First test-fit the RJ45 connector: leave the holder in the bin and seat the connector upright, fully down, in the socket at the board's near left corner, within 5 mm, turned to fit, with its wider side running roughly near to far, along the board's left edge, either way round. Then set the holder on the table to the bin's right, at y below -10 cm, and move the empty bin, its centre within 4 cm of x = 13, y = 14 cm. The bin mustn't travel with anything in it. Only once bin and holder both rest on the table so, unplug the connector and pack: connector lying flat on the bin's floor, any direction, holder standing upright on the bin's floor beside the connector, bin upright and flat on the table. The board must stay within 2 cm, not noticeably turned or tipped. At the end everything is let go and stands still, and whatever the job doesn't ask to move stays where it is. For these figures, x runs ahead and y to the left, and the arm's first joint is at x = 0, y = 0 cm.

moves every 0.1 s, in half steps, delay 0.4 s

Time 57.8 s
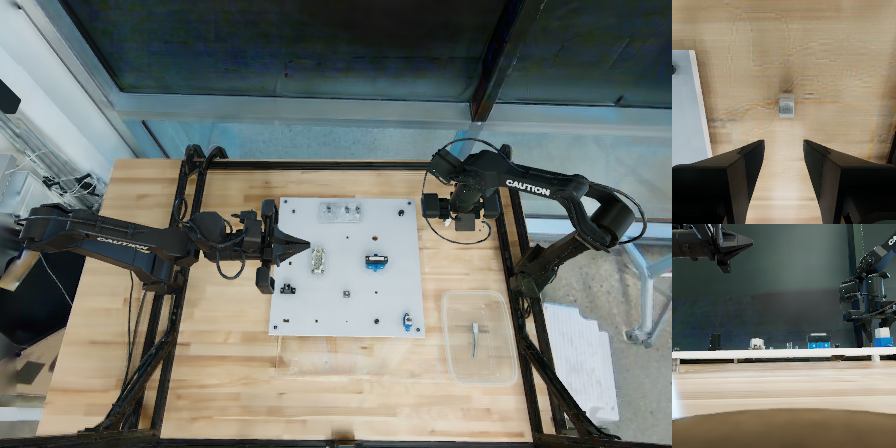C564 R572745376500600500600500499035

R503506512
R502506510
R500506510502500500500
R500504510
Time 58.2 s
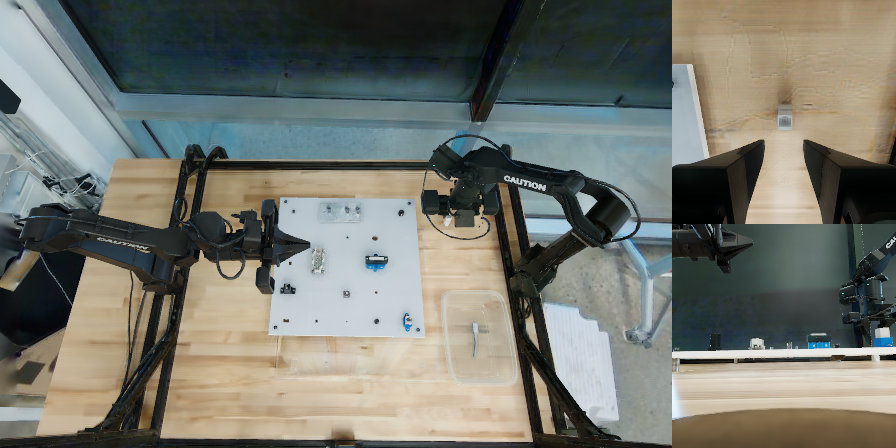C564 R572746379500600500600500499035

R501502506
hold
hold
hold
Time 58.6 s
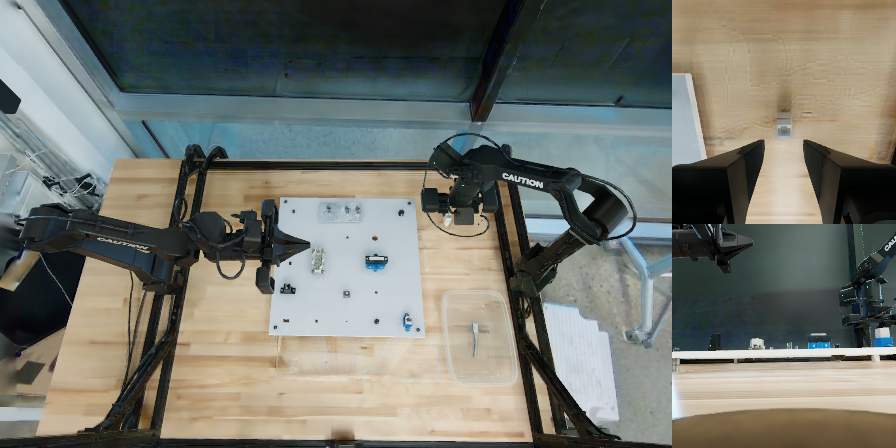C564 R572747381500600500600500499035

R500512500
R500522498
R502526498
R502518500
R500514500500500498496
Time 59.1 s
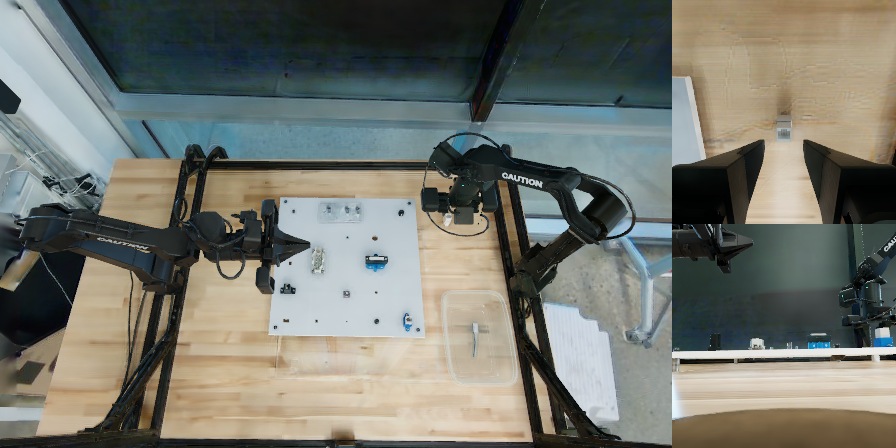C564 R572748381500600500600500499035

R500512500
R500514500
R500512500
R500512500
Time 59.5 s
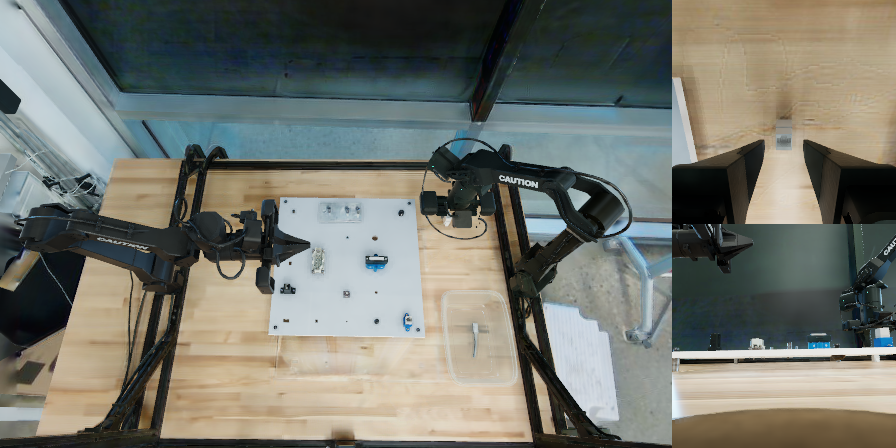C564 R572752381500600500600500499034

R502510500
R502508498500500500469
R500504500500500500469
R500502500500500500482
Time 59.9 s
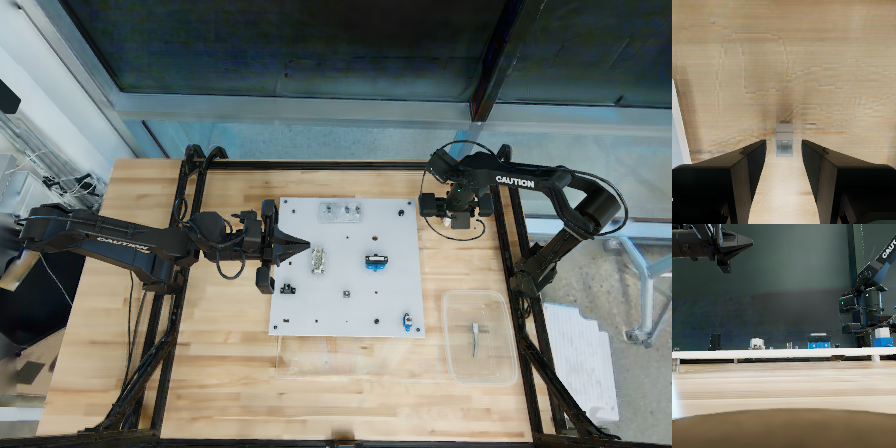C564 R572754381500600500600500499032

R500500500500500500486
R500500500500500500486
R500500500500500500486
R498486492
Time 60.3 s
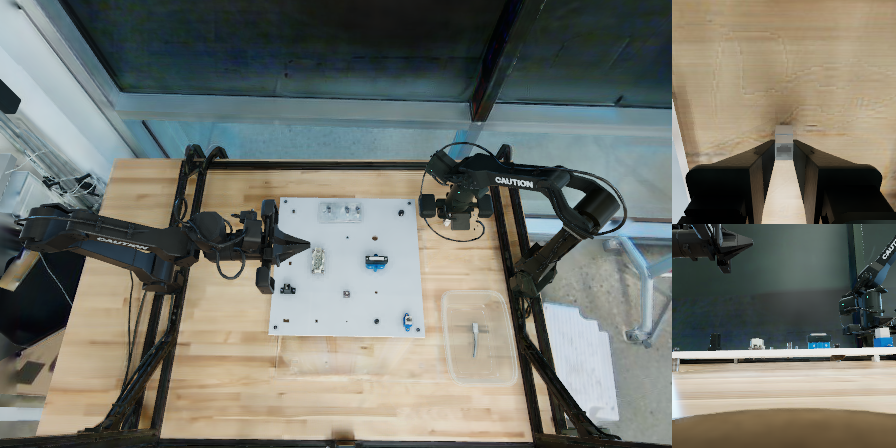C564 R572755381500600500600500499015

R497470484
R492448465
R489434449
R489446437
R492464432498500502490
R491474430
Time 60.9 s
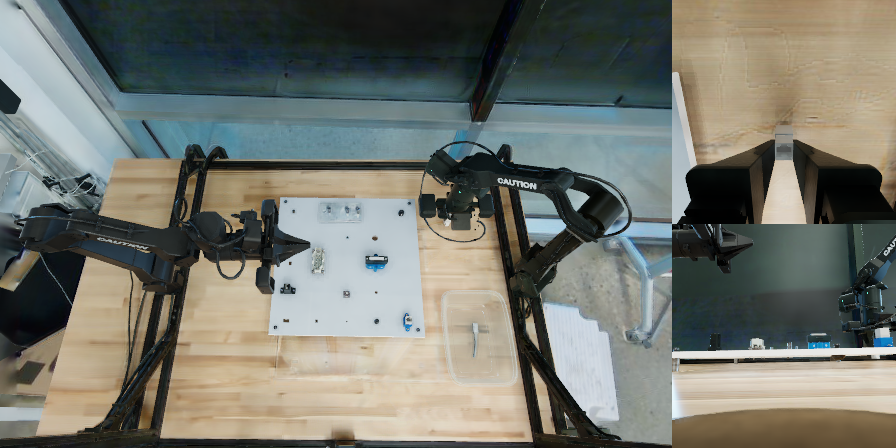C564 R571751379500600501600500500015

R497484458
R495486456
R494486444
R493482428
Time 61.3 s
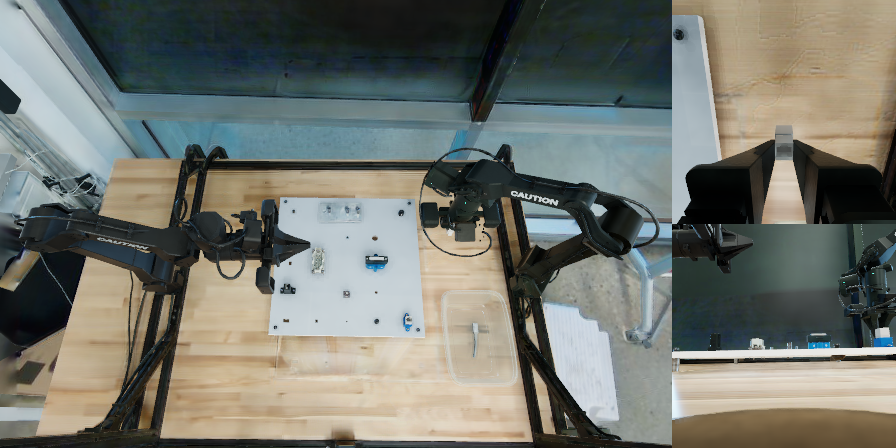C564 R569742367500600501600500500015

R499488455
R498490453
R499492439
R500488424498498500490
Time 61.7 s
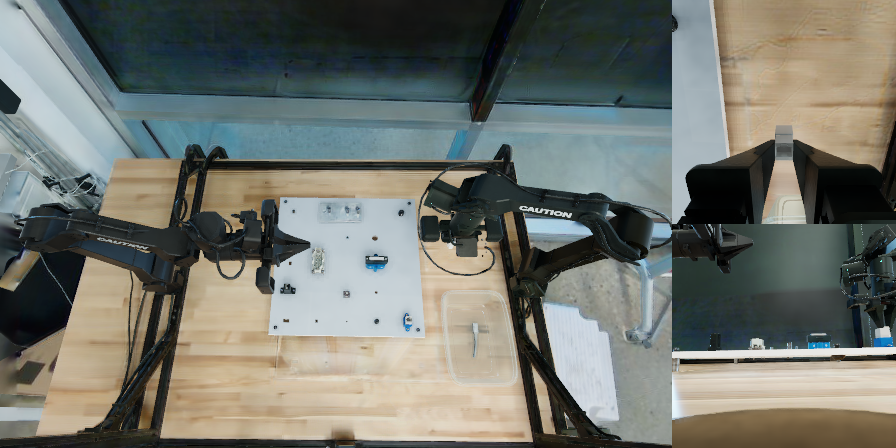C564 R568739356500600501600500500015

R501492455
R503494454
R504494440
R505494425
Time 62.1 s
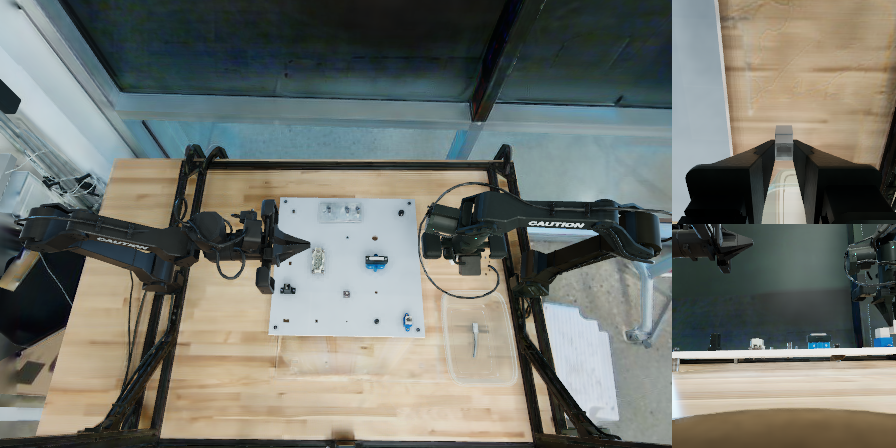C564 R568737344500600501600500500015

R505496454
R506498452
R507500439498500500490
R509498427
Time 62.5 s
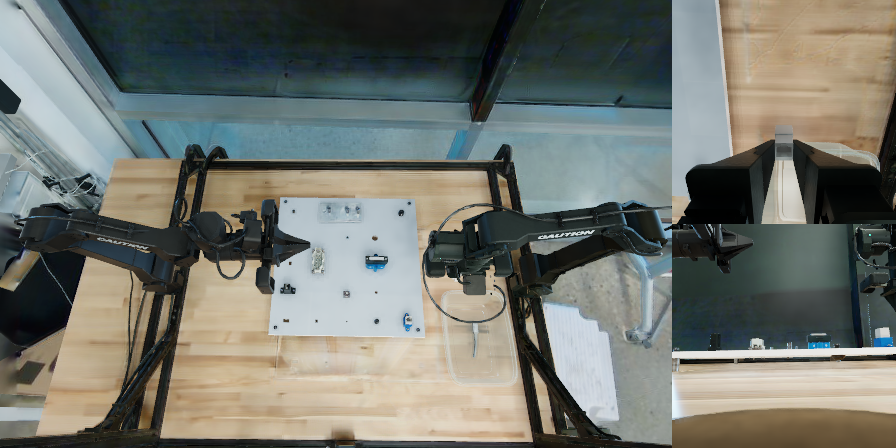C564 R568736333500600500600500500015

R507498456
R506502454
R508508441
R511510428
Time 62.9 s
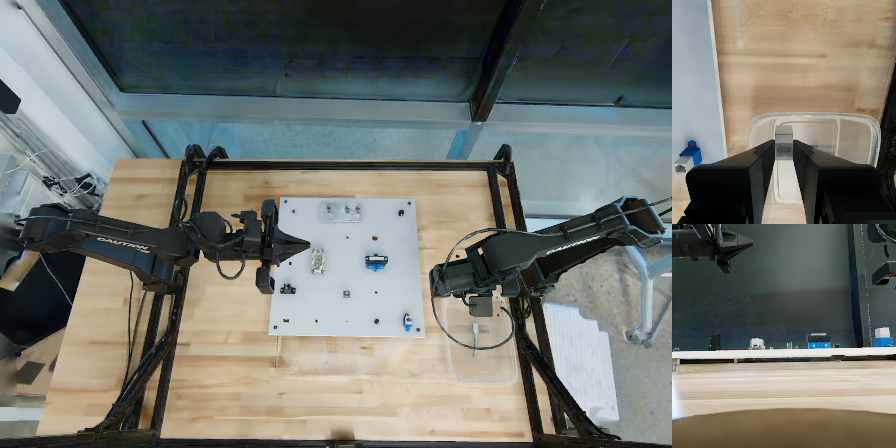C564 R570735322500600501600500500015

R505532448498502500490
R503550467
R502552479
R501542487
